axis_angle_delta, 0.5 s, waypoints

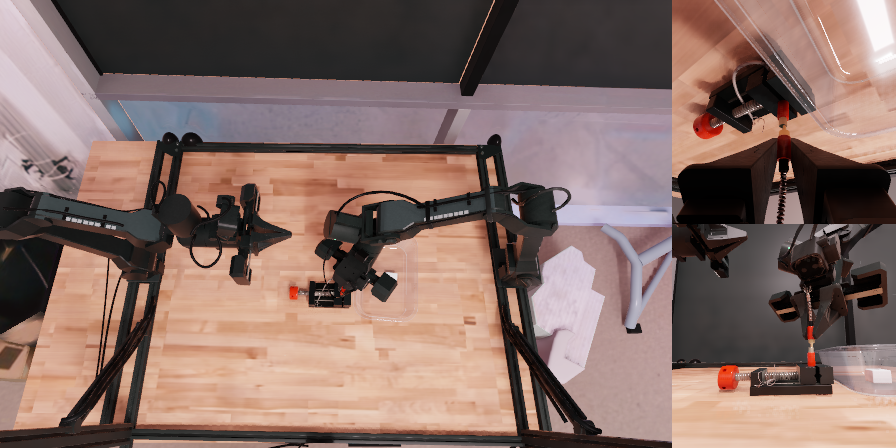R 419 55 80, 32 43 -84, -81 58 -1, 10. Camera 470 312 1025, -3 -40 -92, -100 -1 4

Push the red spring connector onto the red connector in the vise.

position: 0.0 0.1 -1.1; rotation: -0.39 -0.29 0.88 0.3; gripper: 0.0
